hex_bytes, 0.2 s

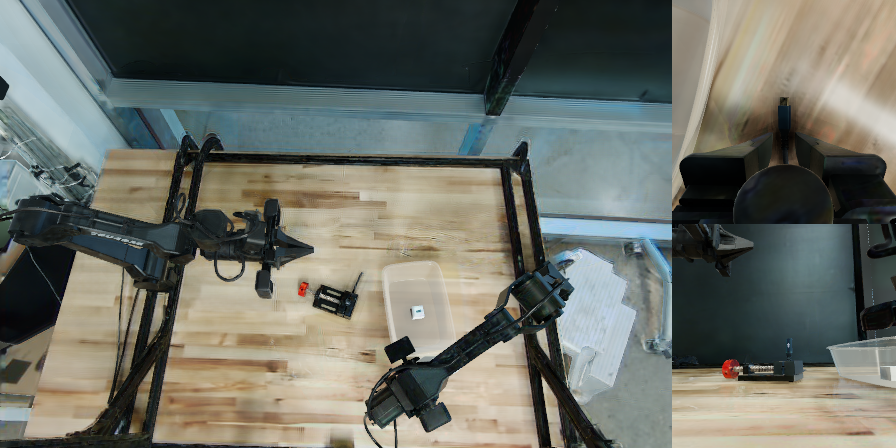R 176 1043 77, 16 98 8, 43 1 -90, 21. Camera 1057, -1 91 41, 100 1 0

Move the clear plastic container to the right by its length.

7F98098047F77E67FFB2C
